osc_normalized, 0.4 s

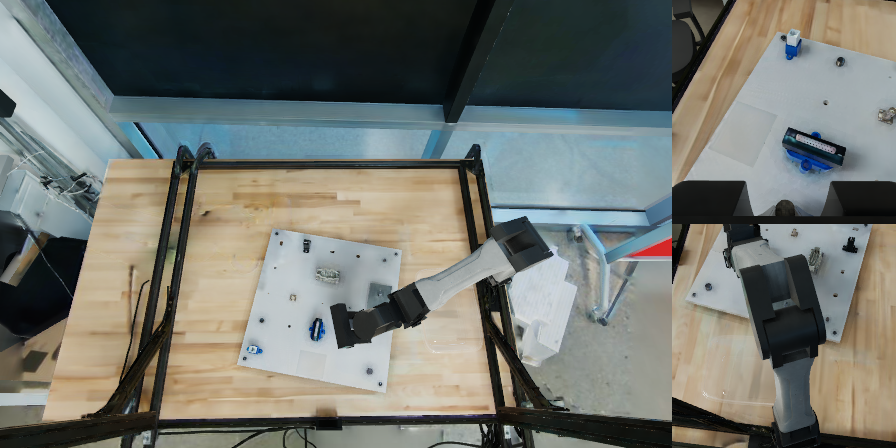R 423 169 64, 72 15 -68, 19 -98 -1, 13. Camera 460 293 1065, -2 -40 -92, -100 1 2

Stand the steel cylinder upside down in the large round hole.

[-0.028, -0.005, 0.000, 0.034, -0.181, 0.004, 1.00]
